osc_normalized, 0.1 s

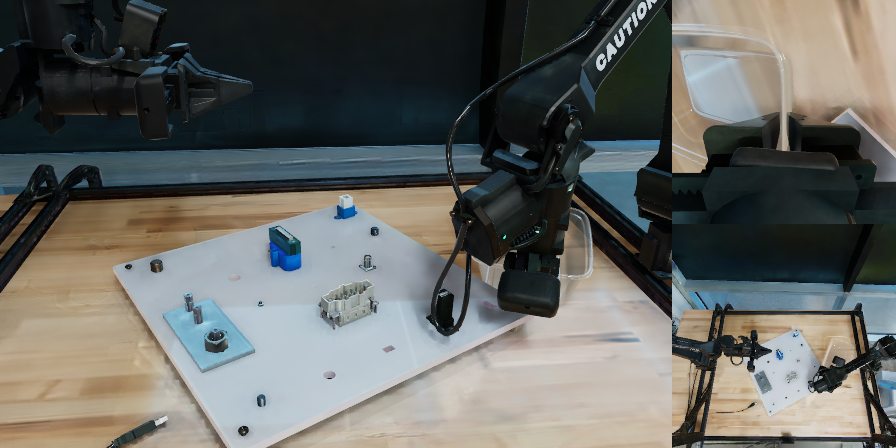R 207 35 47, -18 -39 -90, 38 82 -43, 5. Camera 512 630 428, -10 -89 -44, -99 11 0

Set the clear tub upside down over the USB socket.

[0.004, 0.000, 0.048, 0.012, -0.011, 0.000, 1.00]
